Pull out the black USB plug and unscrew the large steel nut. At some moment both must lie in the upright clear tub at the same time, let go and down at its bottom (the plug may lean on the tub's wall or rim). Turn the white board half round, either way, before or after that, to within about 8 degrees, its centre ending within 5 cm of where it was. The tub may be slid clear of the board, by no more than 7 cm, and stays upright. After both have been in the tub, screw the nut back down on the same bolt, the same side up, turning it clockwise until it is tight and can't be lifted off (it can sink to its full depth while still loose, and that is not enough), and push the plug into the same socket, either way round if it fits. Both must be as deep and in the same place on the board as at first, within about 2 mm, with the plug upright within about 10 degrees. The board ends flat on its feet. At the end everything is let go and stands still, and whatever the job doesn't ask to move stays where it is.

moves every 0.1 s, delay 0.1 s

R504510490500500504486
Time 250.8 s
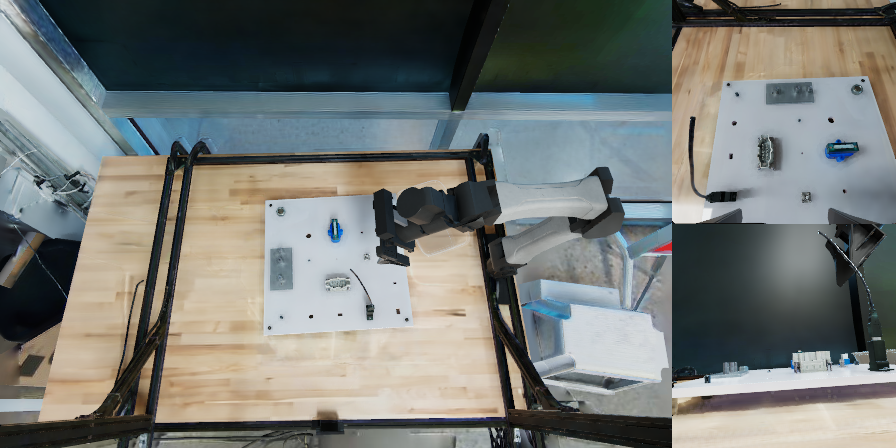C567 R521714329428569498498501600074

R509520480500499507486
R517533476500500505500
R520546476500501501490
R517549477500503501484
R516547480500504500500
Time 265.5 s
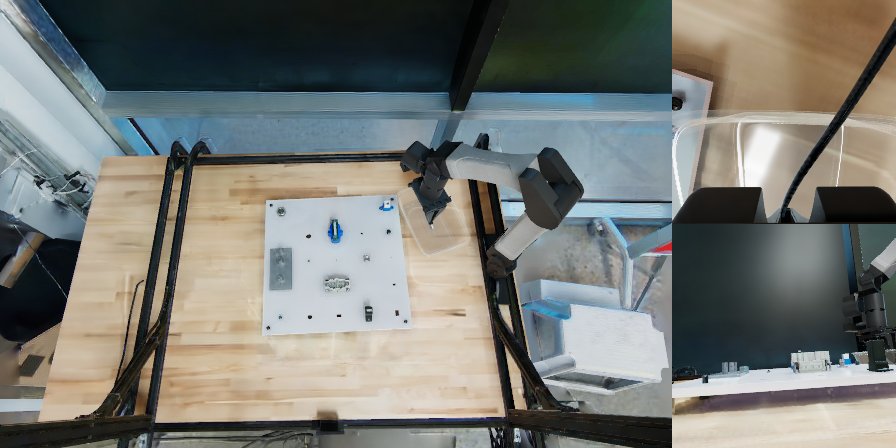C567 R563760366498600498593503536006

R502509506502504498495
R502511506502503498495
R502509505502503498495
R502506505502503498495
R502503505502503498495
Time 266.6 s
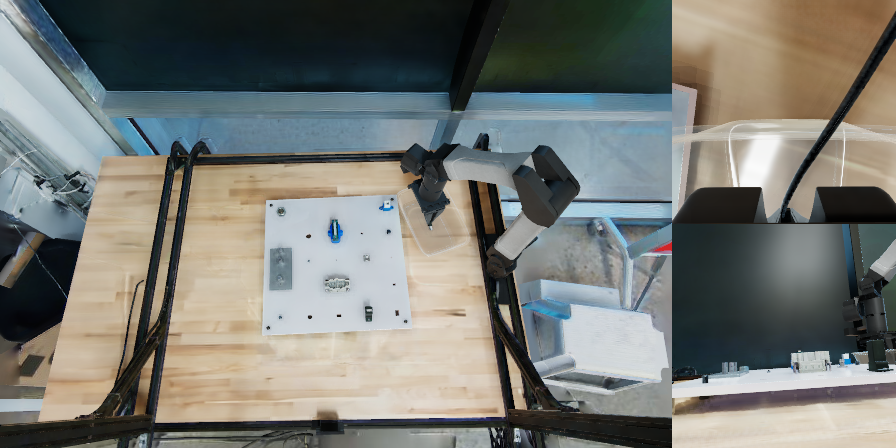C567 R563763366498600498594502533006

R501502505
R501502505
R501502505
R501502505
R501502505
R501502505
R501502505
R501502505502500499514
R501502505502500499506
R501502504502500499505
R502499500501500499493
R500498499
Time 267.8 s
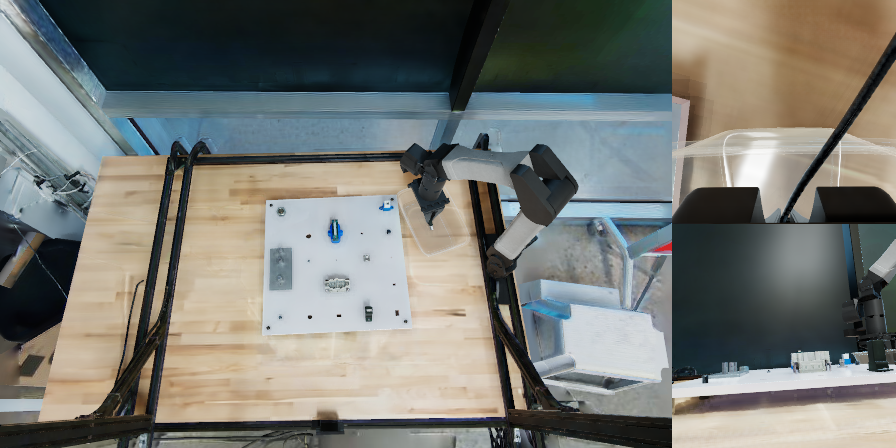C567 R563765368500600500595500532012

R500498498
R499498498
R499498498
R499498498499500501511
R499498498499500501511
R498498499500500501506
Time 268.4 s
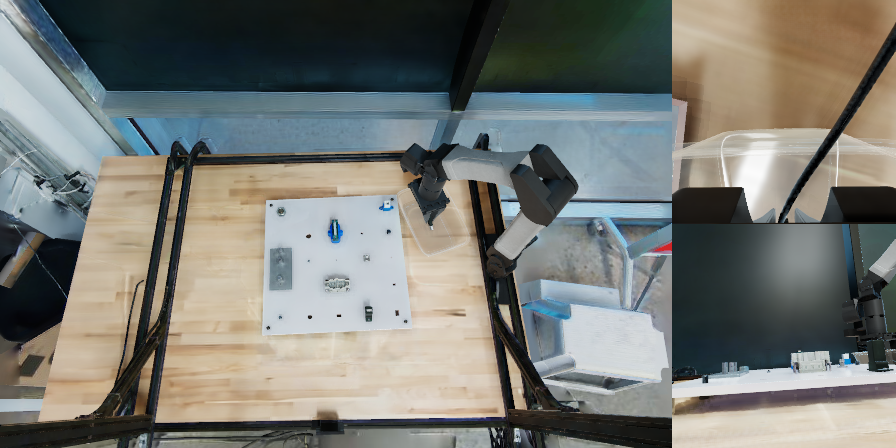C567 R563765368500600501595499532020

R498498499
hold
hold
hold
R500499500500500501510
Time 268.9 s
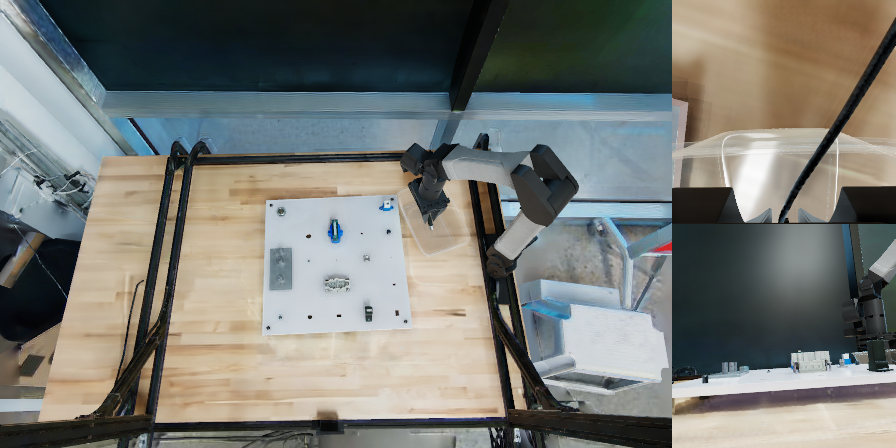C567 R563764368500600501595500531023

R500500500500500500510
R500500500500499500505
hold
hold
hold
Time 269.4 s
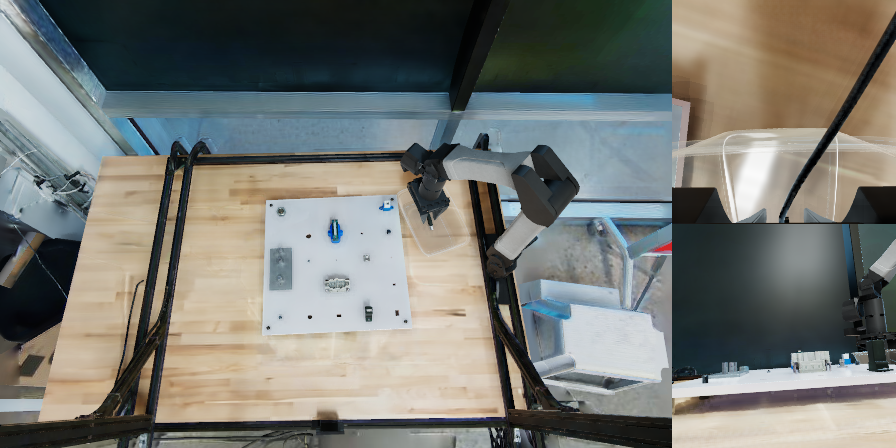C567 R563764368500600501595500531032

hold
R500478498499500501505
R500455496498500501505
R490443500500497505507
R478442509504495510500
R476461504503488510505
R476477496502482509500
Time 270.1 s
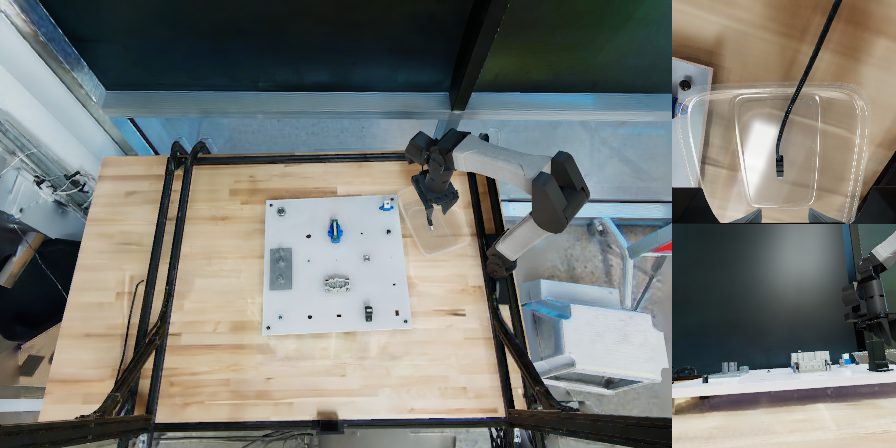C567 R565748365501600497594500533040

R475488491501476509500
R475491490500474509500
R474492491500473509505
R472492491500473510505
R471494491501473510500
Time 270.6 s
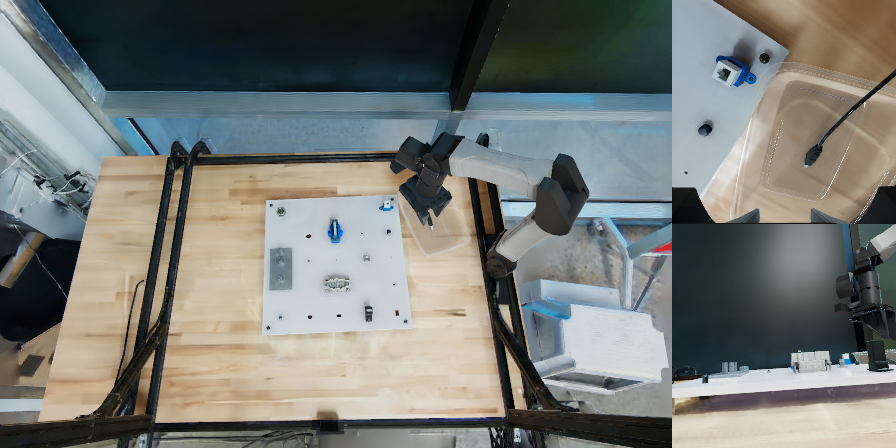C567 R559745359495600495581507559045

R471495491500473510500
R471496491500473509500
R471496491500472509500
R471497490500472509506
R471497490499472509506
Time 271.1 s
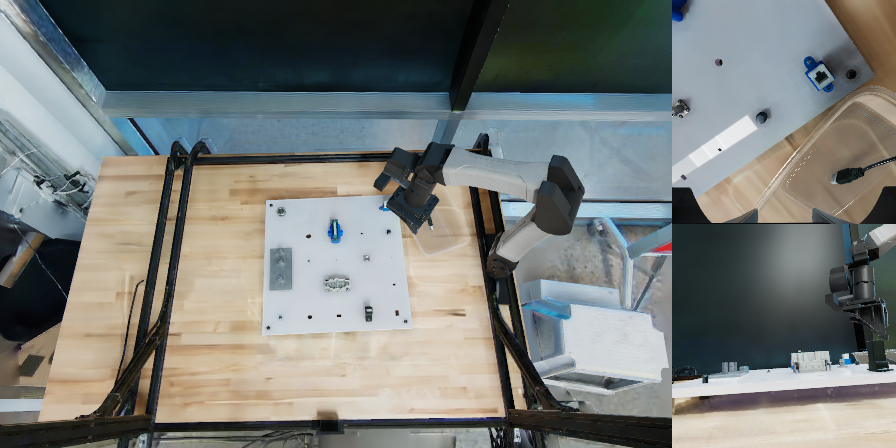C567 R551744354488599491556514582048

R470497490499472509505
R470497490499472509500
R470497489500472509500
R470498489500472509500
R470498489500472509505
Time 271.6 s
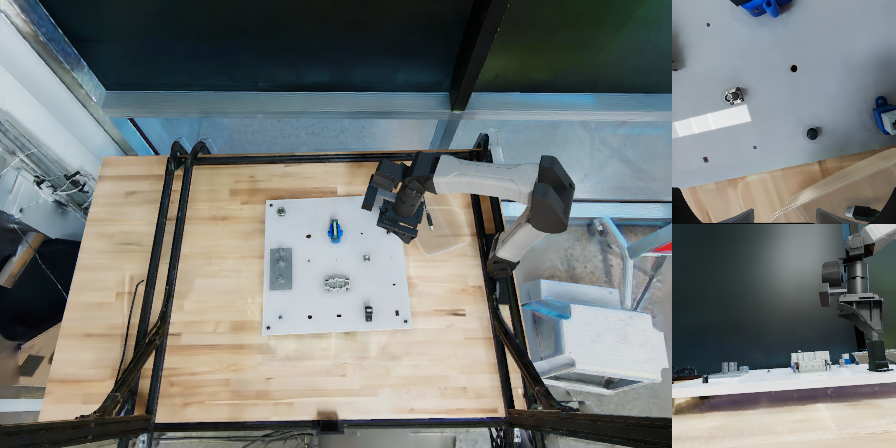C567 R544744348484597484524519595053

R470498489499472509505
R469498488499472509505
R469498488499472509500
R469498487499471510500
R469498487499471510500
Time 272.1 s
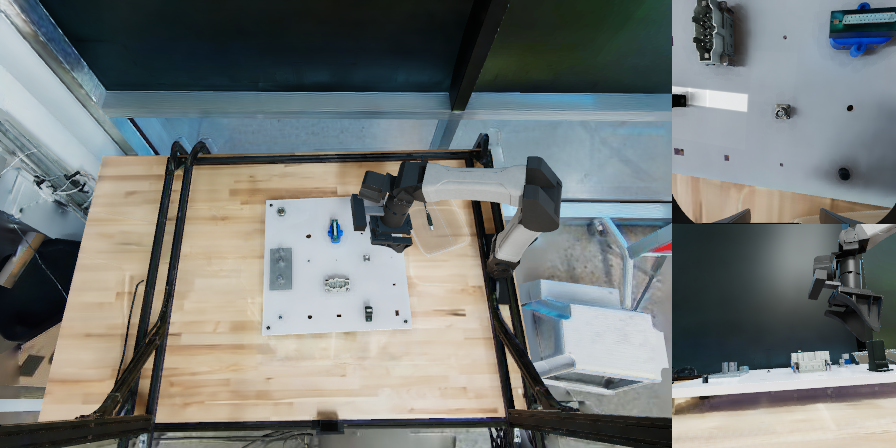C567 R536744343483596477489522597059

R469498487499471510505
R469498486499472509505
R470498486499472509505
R472499485499471508500
R472499485499471508500
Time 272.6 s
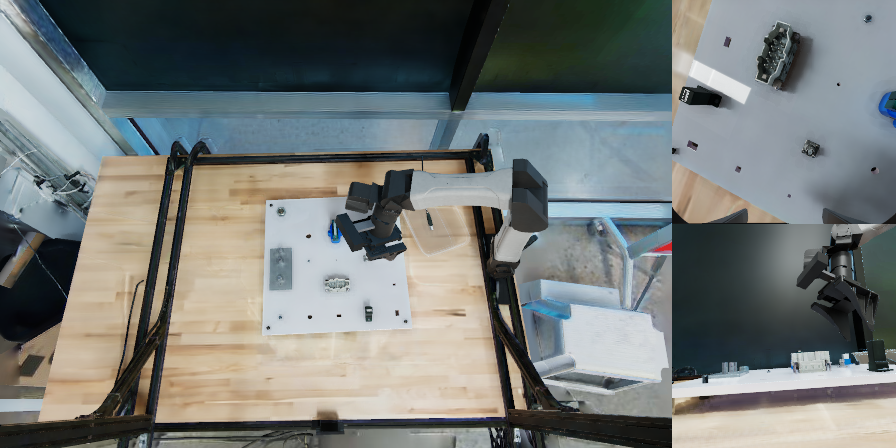C567 R528744338483594469455521587065

R472499485499471509500
R472499485499471509505
R472499485499471509505
R471500484499471509505
R471501484499471509500
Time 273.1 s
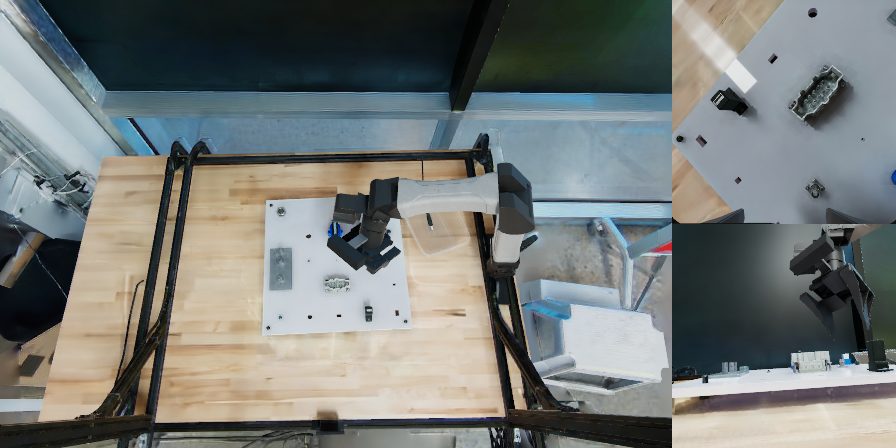C567 R521743332488592463427517566070

R471502483499471509500
R470503483498471509500
R469505481498471509500
R467508480498471509500
R468509480499473509500
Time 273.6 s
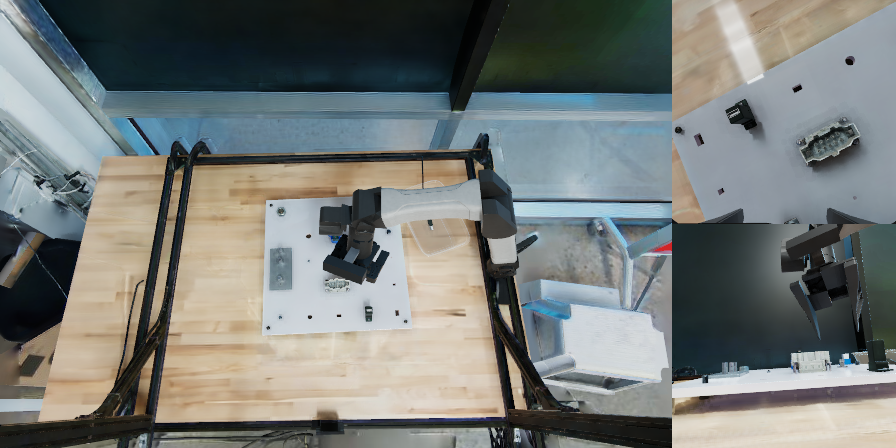C567 R513744326494591458408511537072

R470510481499476508500
R474509484499479507500
R480507489499485505500
R482506490499488504500
R483506490499489504500
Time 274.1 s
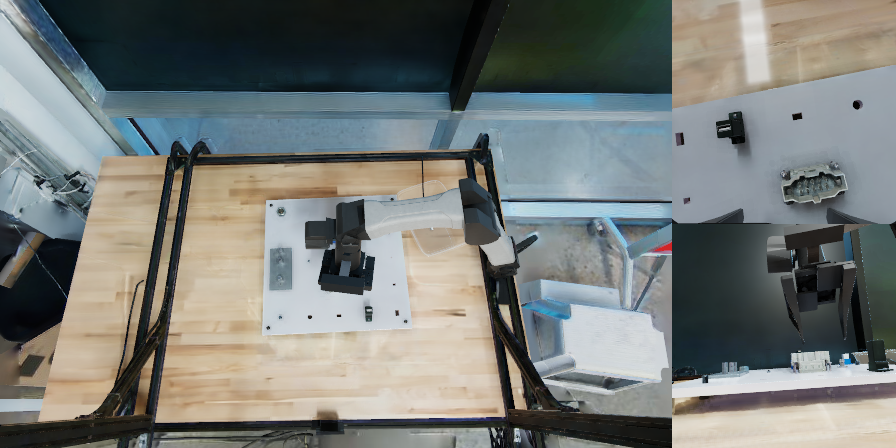C567 R505747321499590456401505513072

R483506490499490504500
R484507490499490503500
R485507490499491503500
R485507490499491503500
R486507490499491503500
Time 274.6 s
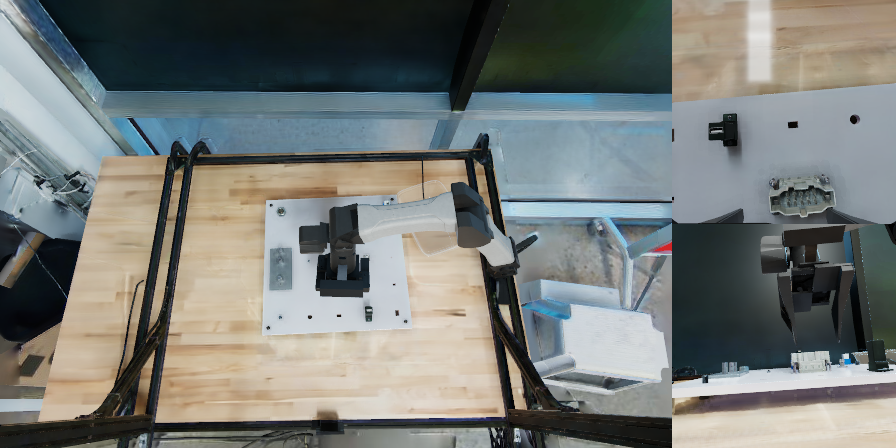C567 R502748319501590456400501502072

R487506492499493502500
R490505494499495502500
R491504495499497501500
R492504495
R492504495
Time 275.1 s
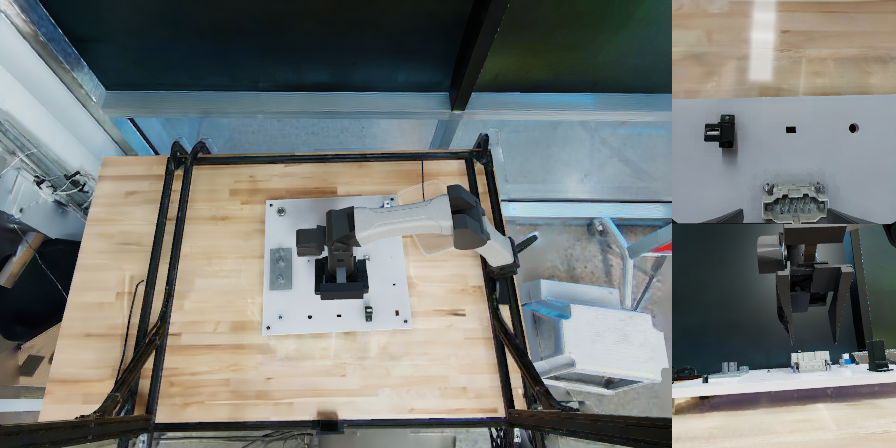C567 R501748318501589455400500497072

R492505495
R495505496
R496503497
R497500499
R498499500
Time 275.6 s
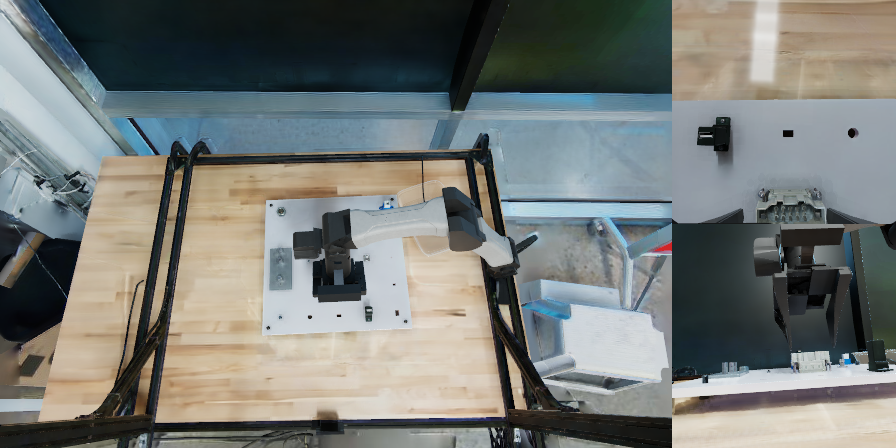C567 R499750317503589455400501496072

hold
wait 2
R500504501
R500508502500499500500
R500514502
R501519502
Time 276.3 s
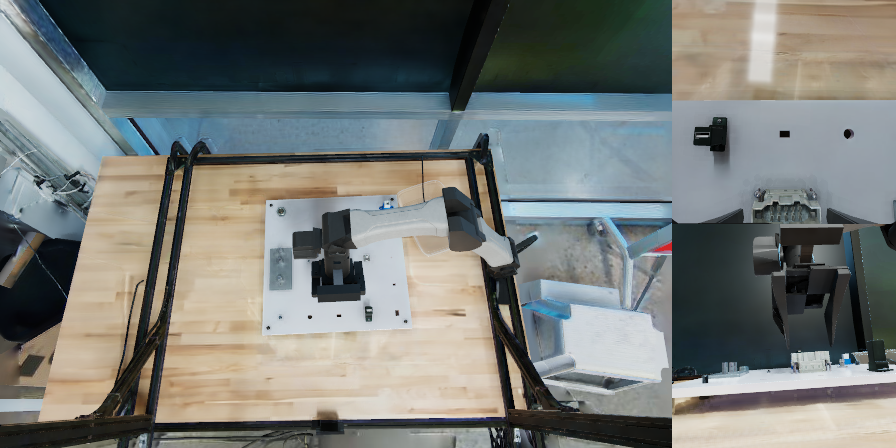C567 R498749317501589455400499495072

R505520502
R508521503501501496500
R509522503501501496500
R509525503501501496500
R508528503501500495500
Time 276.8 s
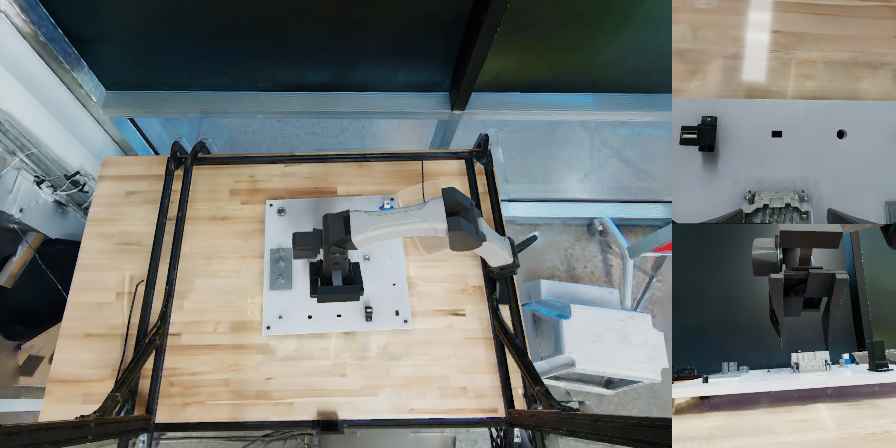C567 R496751317498589454400496495072

R508531503501500494500
R508532502501500494500
R508532503501500494500
R509531503501500494500
R509532502501500494500
R509532503501500494500
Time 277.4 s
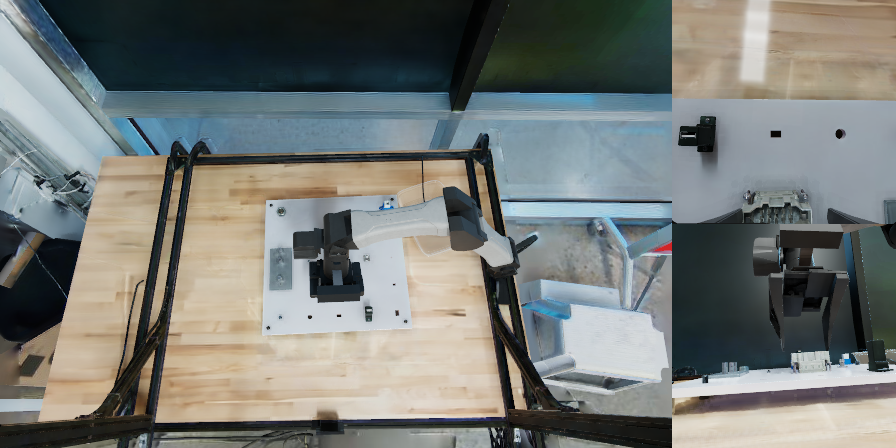C567 R496750317498589454400495495073

R509532502501500494500
R509532502501500493500
R509532502501500493500
R509532502501499493500
R509532502501499493500
R508532502501499493500
R509532502501499493500
R508532502501499494500
R508532502501499494500
R500500500500500500500
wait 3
R502500501500500499500
R504500501500500497500
R506500502501500495500
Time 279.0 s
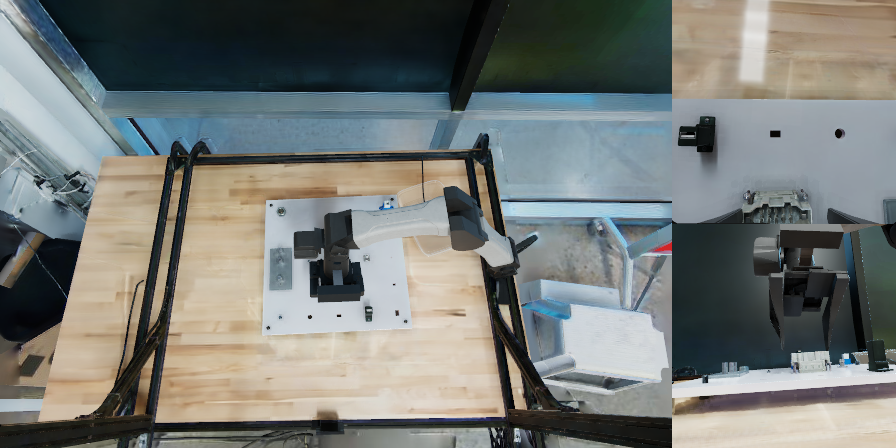C567 R497750317498589454400495496073

R506499503501500495500
R504499503
R501499502
R501499502
R501499502
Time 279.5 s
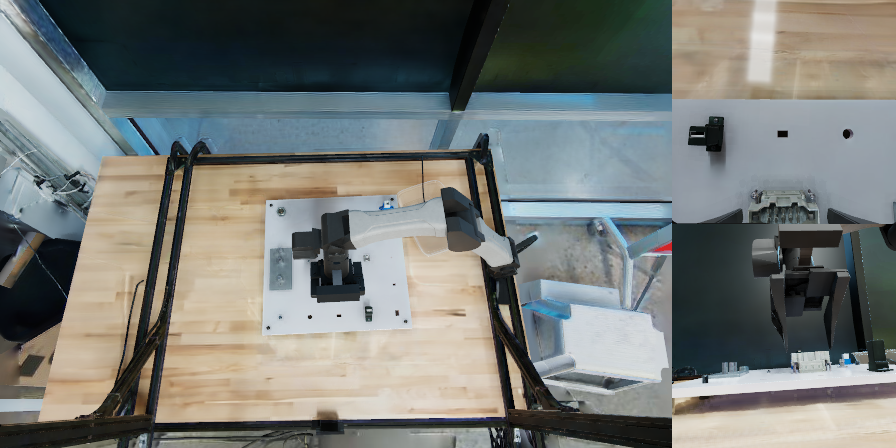C567 R498750317501589454400499495073

R501499502
R501499502
R500499502
R500500502
R500500502
R500501502
R500501502
R500501502
R500501502
R502502502
R503504502
R505507502
R506511502
R506515501
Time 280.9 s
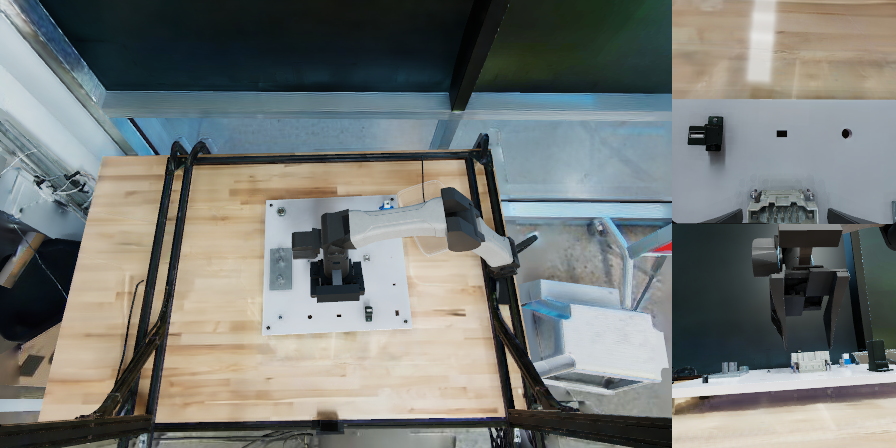C567 R498751317501589455400499495073

R506515501
R505514501
R506514501
R506515501
R506516501
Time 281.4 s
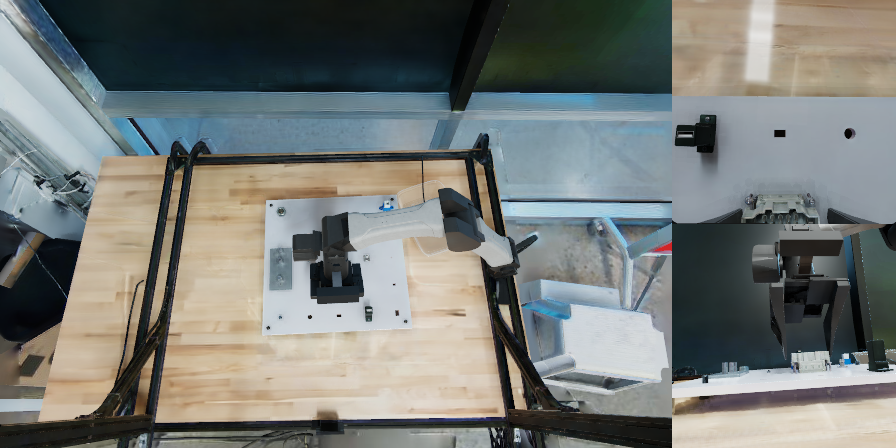C567 R497754317500589455400498495073

R506517501
R507517501
R507515501
R507512501
R507510501
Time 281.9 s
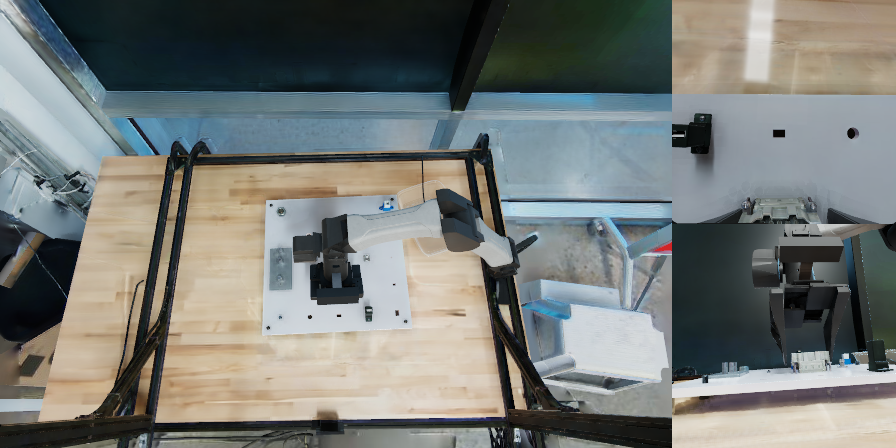C567 R497756317500589455400498495073

R507509501
R505507501
R503504501
R501502501
hold
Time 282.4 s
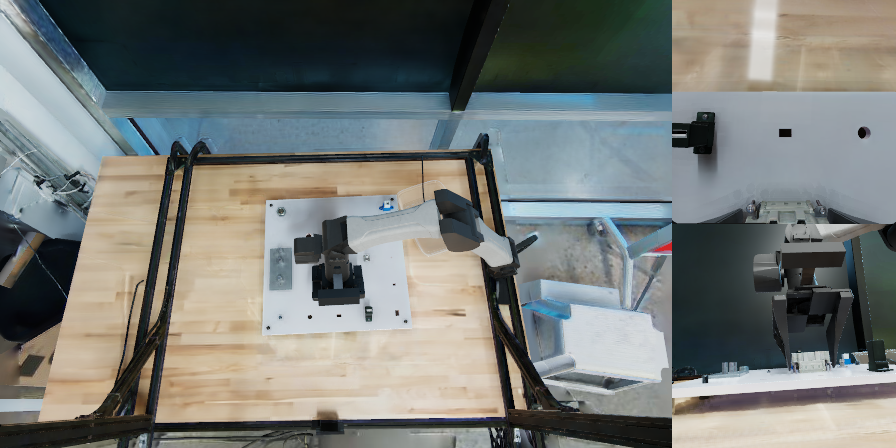C567 R499758317502589455400500495073

hold
hold
R500500500500500500460
R500500500500500500460
R501500500500500500460
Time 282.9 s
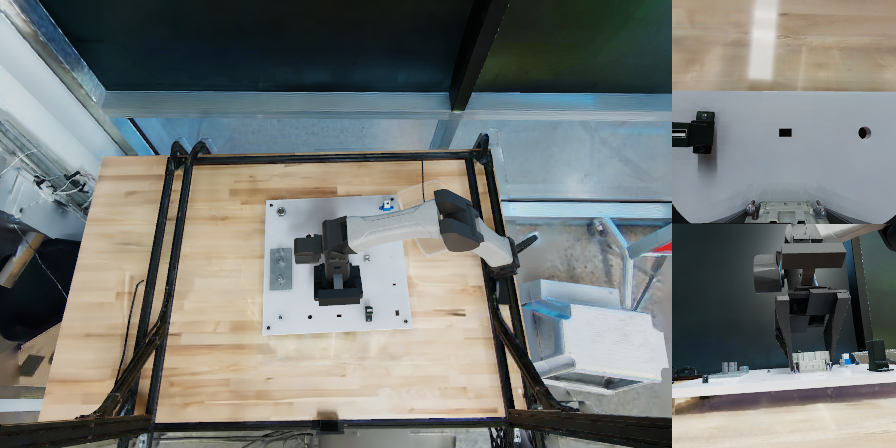C567 R499759317502589455400500495062

R501500500500500500460
R501500500500500500460
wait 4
R495489499497500502490
R489477499494500504490
R484466496492499507490
R478455494490500510490
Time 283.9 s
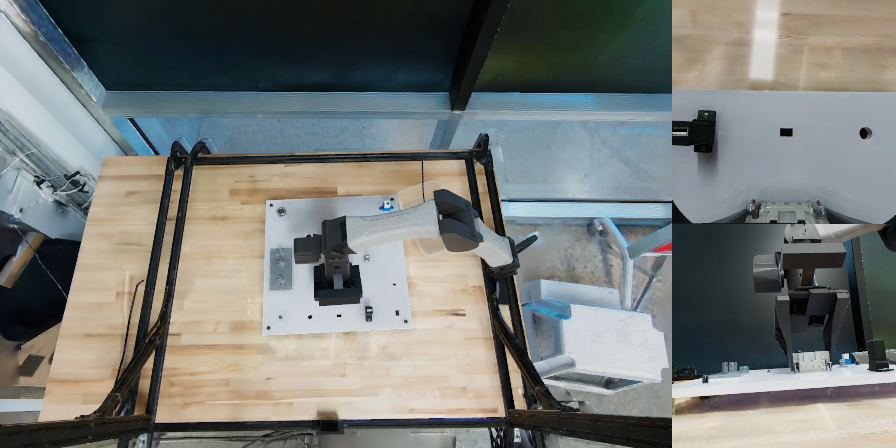C567 R499759317503589455400501494061

R475455493491500511490
R473455491492501511490
R471454489492504512490
R469454487492507512490
R465452487492511512490
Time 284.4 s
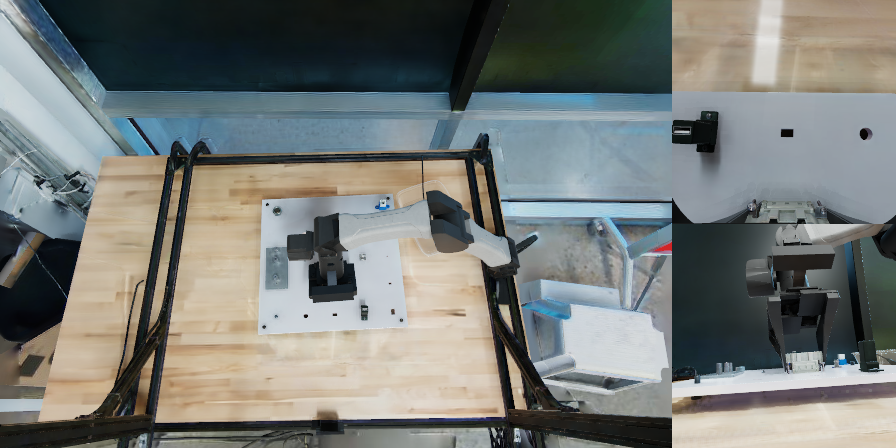C567 R496758318505588453400502494060

R463451486492514512490
R461450486492518512490
R459449486491522512490
R457447487491525512490
R456446488491527512490
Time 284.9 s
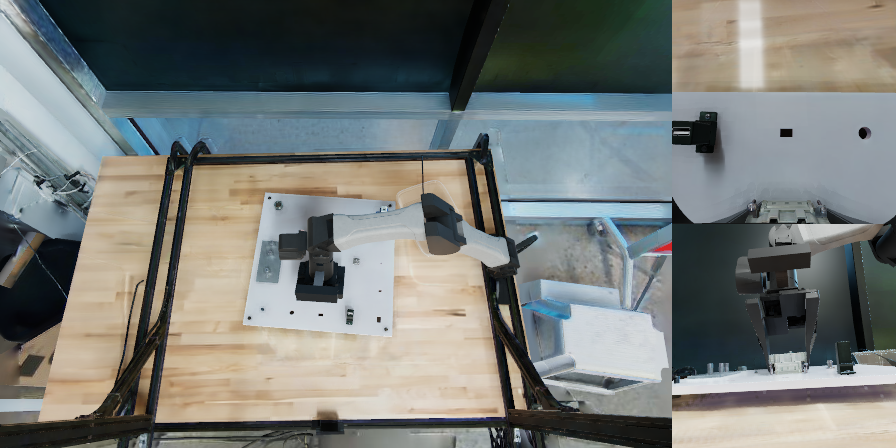C567 R487758318495588453401501513060

R458445489491527512490
R459444491492528512490
R462443493492528512490
R463442495492528512490
R465442497492528512490
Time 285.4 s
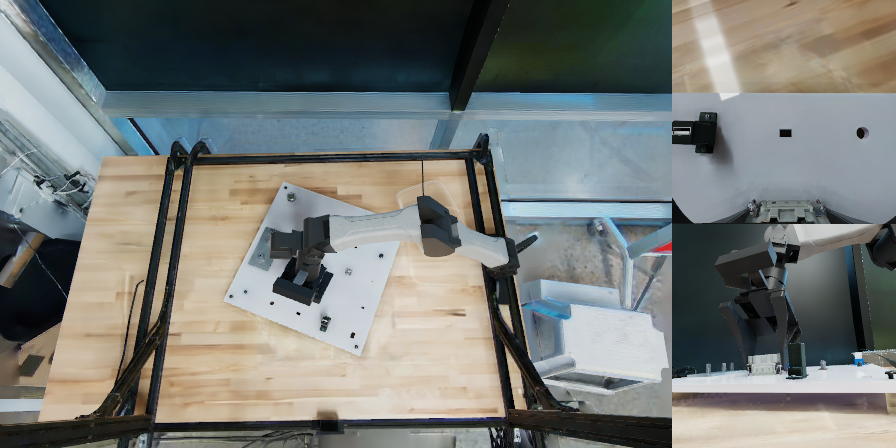C567 R478758318481587455408500539060

R466441499493529512490
R468440501493529512490
R468440503493530512490
R469439505493530513490
R470439507493530513490
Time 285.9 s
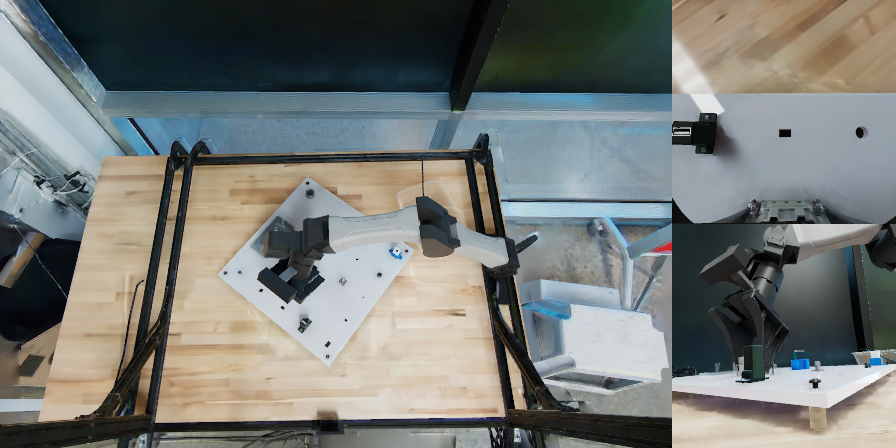C567 R473758319468587462423500564060

R472438508494530513490
R473438508494529513490
R473438510494529514490
R472437512494529515490
R473437514494530515490
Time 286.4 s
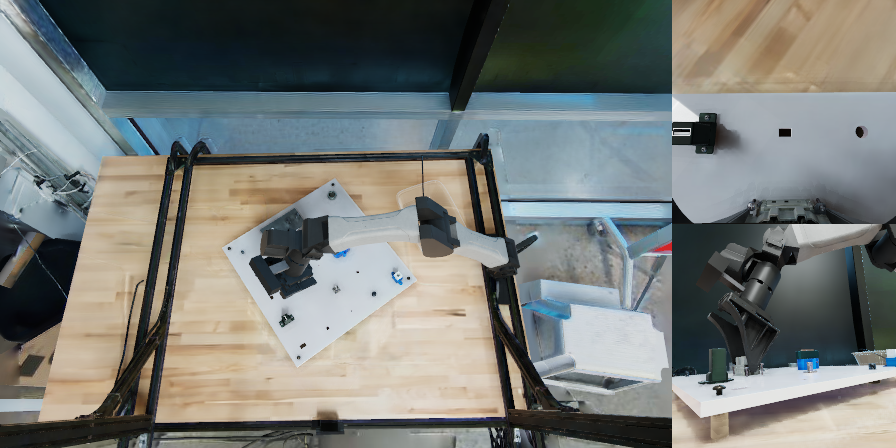C567 R469758322459587473445500584060

R474437515495530515490
R474436516495531515490
R474436516495531516490
R473435518495532517490
R474435515496526517490
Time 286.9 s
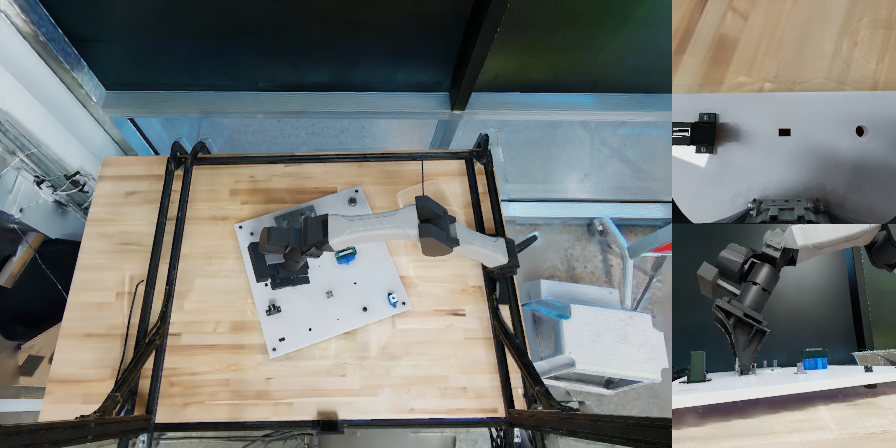C567 R467758327454588486471501596060

R474435516496526517490
R474435518496527517490
R474435516497523518490
R474434518497525518490
R475434515498521518490
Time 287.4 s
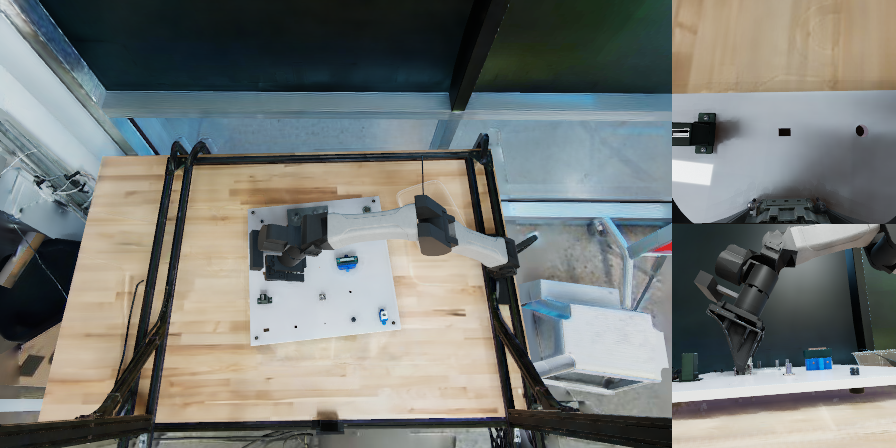C567 R466758330453588496492501600060

R475434518498524518490
R476435516498520518490
R475434519498524519490
R476434517499520519490
R476434515499517519490
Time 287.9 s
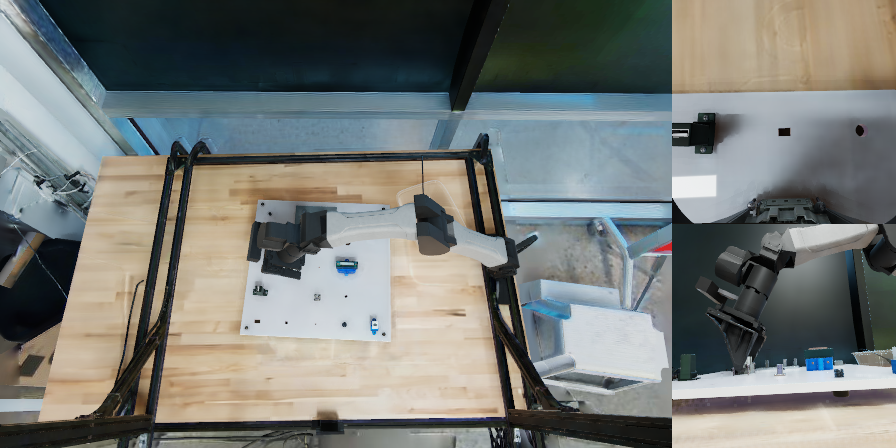C567 R466758334453588503508501600060

R476435518499520518490
R476435521499525518490
R476434520499523519490
R477434518500519520490
R478435520500521519490
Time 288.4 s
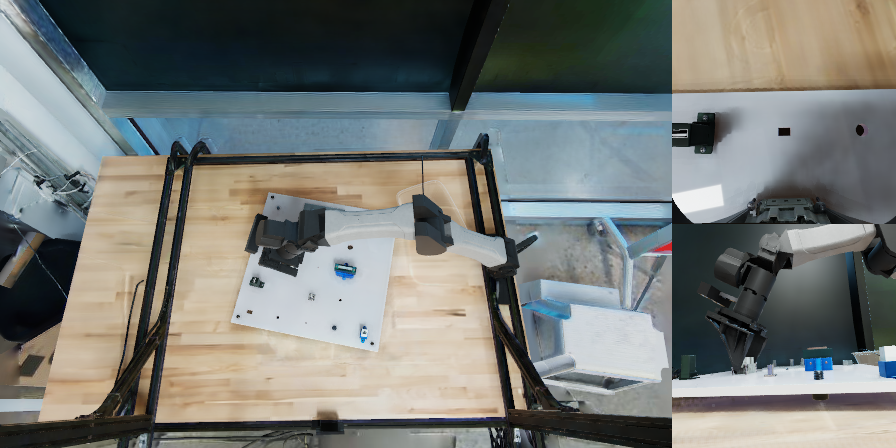C567 R465758336455589510522501598060

R480435523500525519490
R481435526500529519490
R480435523501525519490
R480435525501527519490
R482436527502529519490
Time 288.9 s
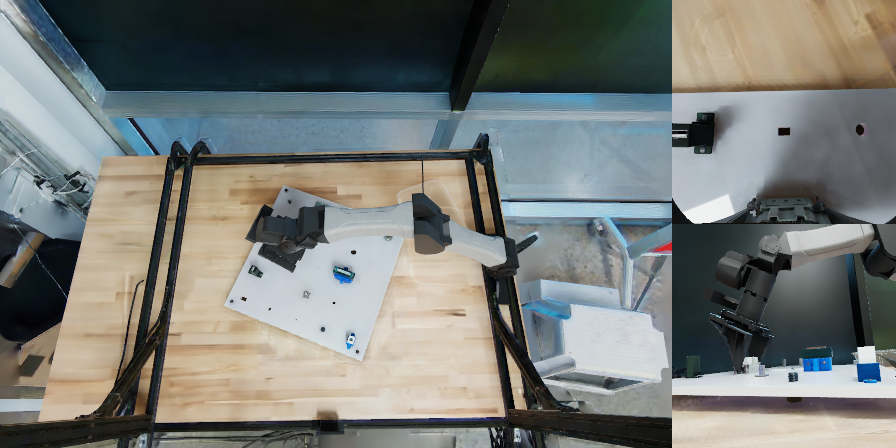C567 R466758340458589517539501592060

R484437530502531520490
R487437532503533520490
R490438534503534519490
R493439534503535519490
R494440534504535519490
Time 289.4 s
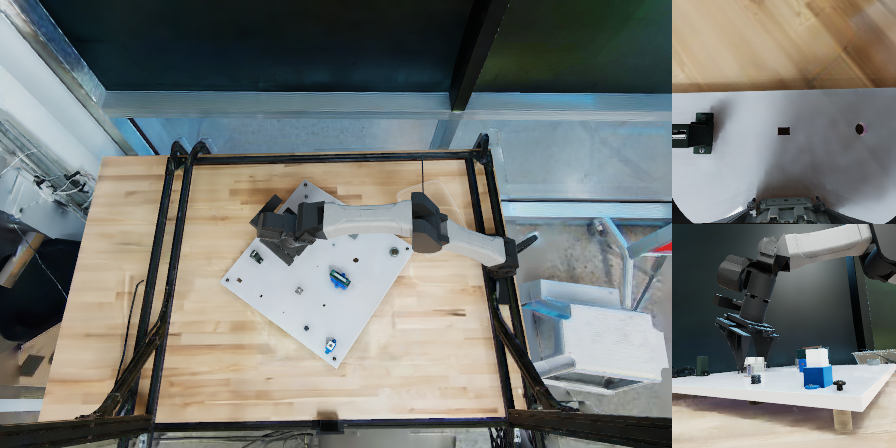C567 R469758345466590528564500577061

R496440534505535519490
R499441535505536518490
R503442535506537518490
R505443537506538518490
R507444539507538518490
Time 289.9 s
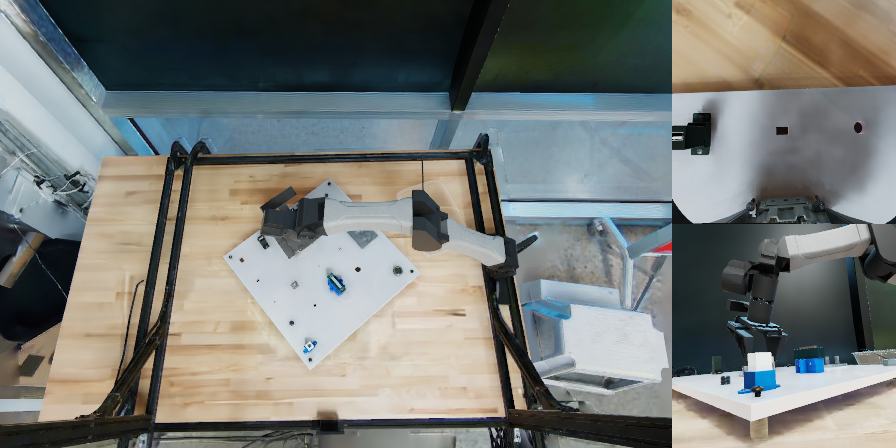C567 R473758349475590536581499559061

R511445539507538517490
R514446537507538517490
R515447535508537516490
R515448533508537516490
R514449531508536515490
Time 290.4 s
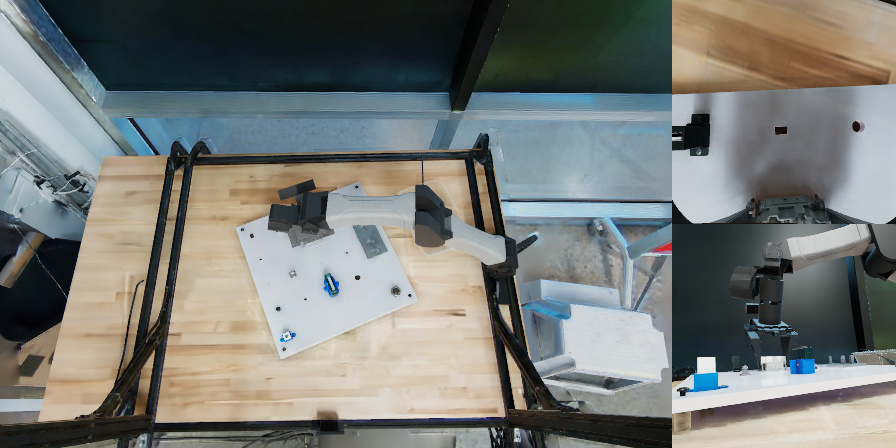C567 R480758354488590543595498531061

R513450530509535515490
R513451529509535515490
R506451528509527515490
R500451526508519515490
R496458522506512513490
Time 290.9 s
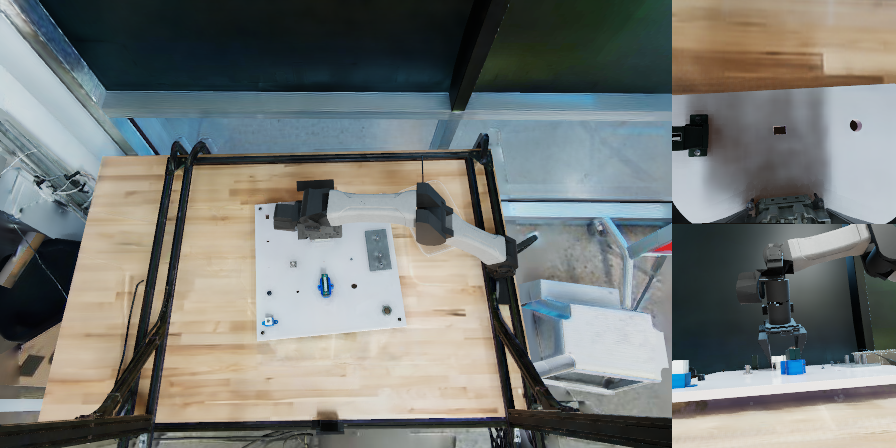C567 R487758356502589545600497502062

R496465517505508511490
R498472514504506510490
R499477512503505508490
R500481510502504507490
R500483509501503505490
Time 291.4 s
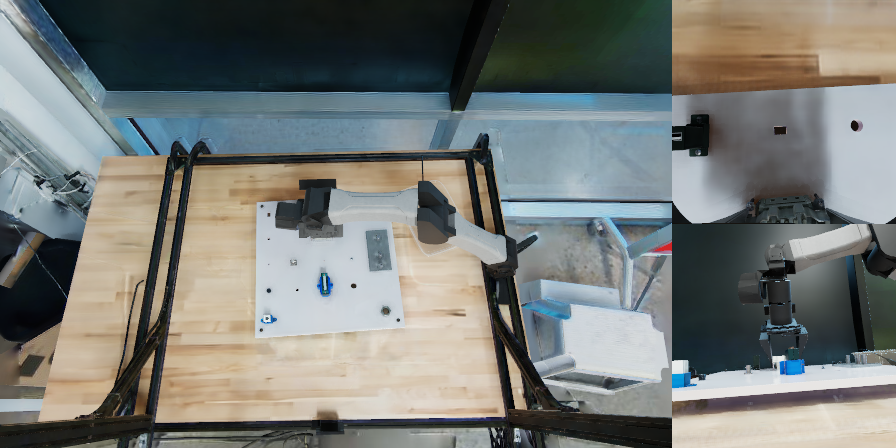C567 R488758357501589546600498501061

R501486508501503504490
R501488507500502504490
R502491506500502503490
R502494505499501502490
R503496504
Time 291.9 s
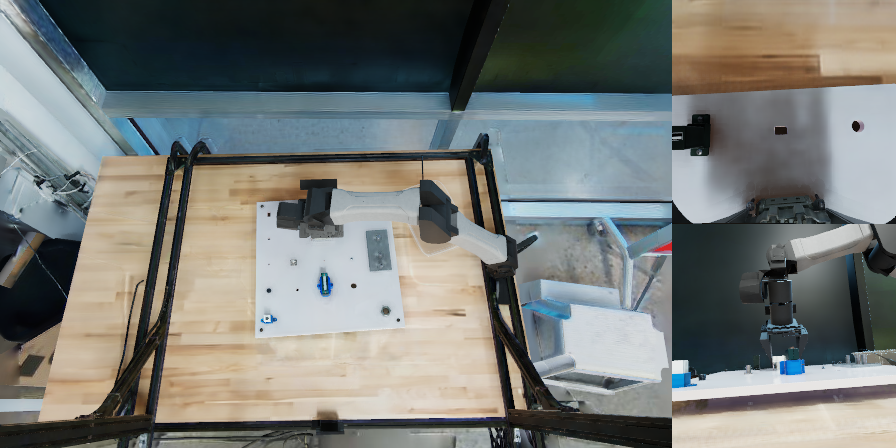C567 R488758357500589546600500501061

R503496504498501501490
R503496504
R503496503
R503496504
R503496504
R503496503
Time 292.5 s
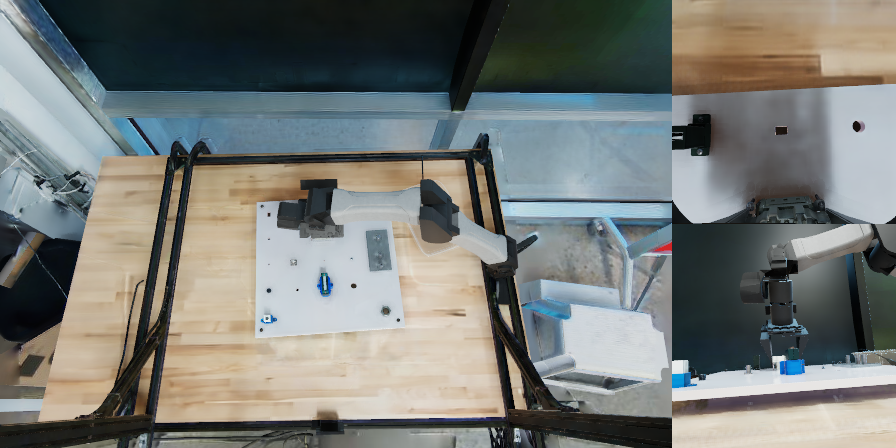C567 R487758357499589546600500501061

R503496503
R503496503
R503496503
R501496503
R501496503
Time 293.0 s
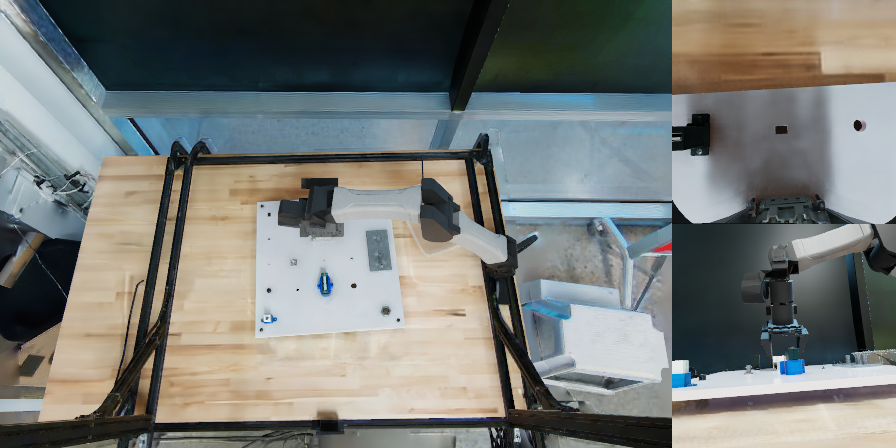C567 R488758357499590543600501501061

R501496503
R501496503
R501496503
R500496503
R500497503
R500496503
R500497503
R500497503
R500497503
R500497502
R499497501
R499497500
R499497500
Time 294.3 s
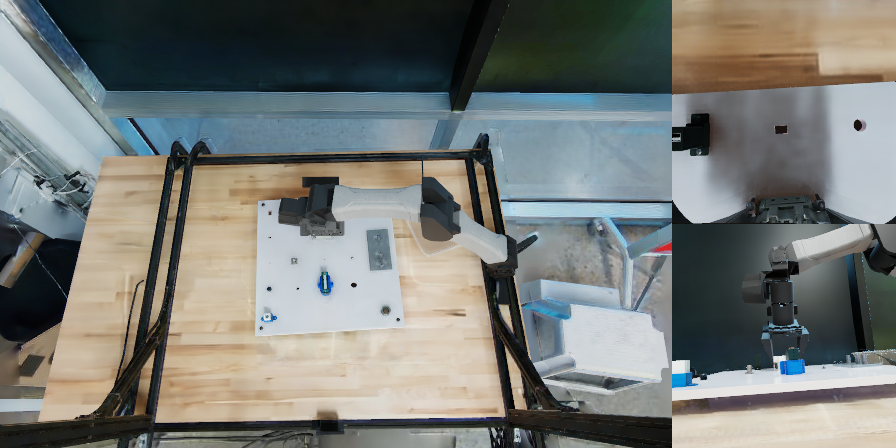C567 R488758358499590543600501500061

R499497500
R499497501
R499497501
R499497500
R499497500
R499497500
R499500500502500500514
R499502500
R499500500502500500513
R495499499
R494486497
